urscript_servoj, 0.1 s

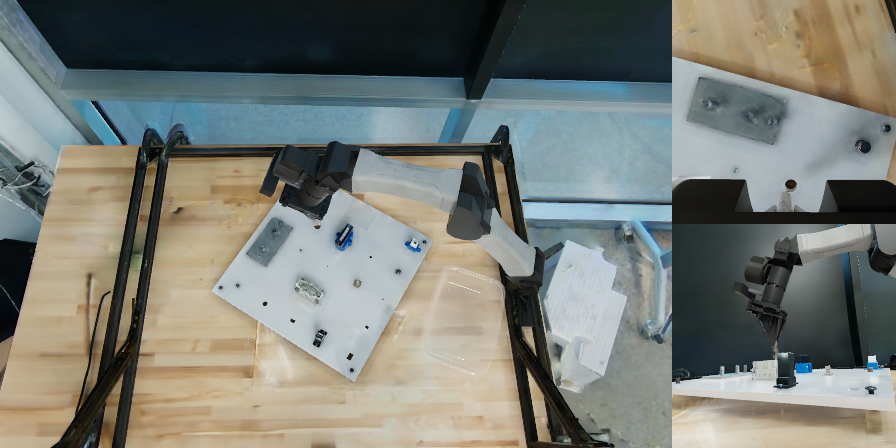R joints -16 135 131 -65 0 0, 485 -140 113, 36 -10 -93, -28 -96 0, 13. Camera 453 292 1071, -2 -39 -92, -100 1 1
servoj([-0.2823, 2.3517, 2.2946, -1.1327, -0.0042, 0.0059])
rq_move(210)

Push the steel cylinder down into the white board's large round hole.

servoj([-0.2848, 2.3705, 2.2672, -1.1175, 0.0162, 0.0133])
rq_move(255)
